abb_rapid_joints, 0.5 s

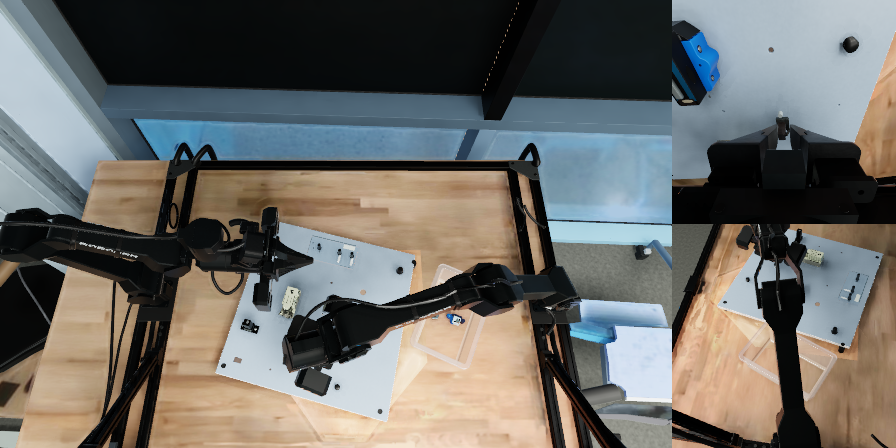R joints 18 140 130 -64 12 35, 520 131 84, 31 -12 -94, 33 95 -1, 11. Camera 470 309 1046, 2 -43 -90, -100 -2 -1
MoveAbsJ [18.0,140.1,129.6,-64.2,12.3,35.2], vmax, fine, tool0;
g_MoveTo 11.2;

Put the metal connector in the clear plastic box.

MoveAbsJ [18.1,129.3,115.2,-61.0,12.4,35.9], vmax, fine, tool0;
g_MoveTo 0.0;
